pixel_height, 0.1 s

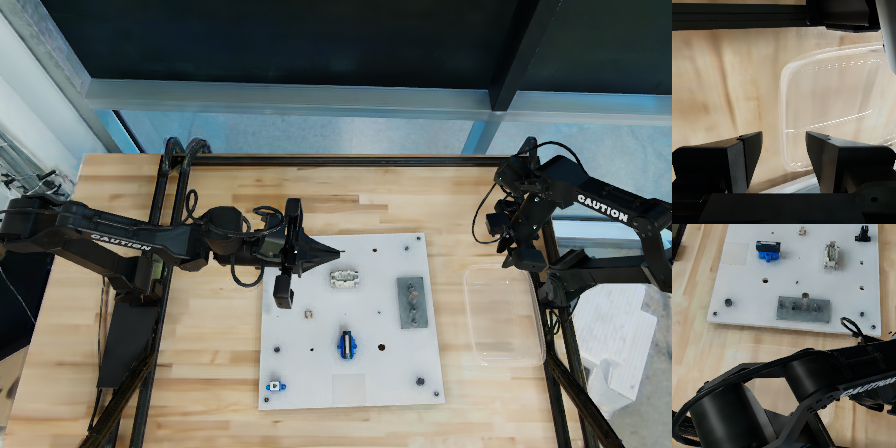R 372 954 378, -20 92 -33, -1 -34 -94, 39. Camera 1042, 0 90 43, 100 0 0

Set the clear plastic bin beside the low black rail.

R504258088500499500499
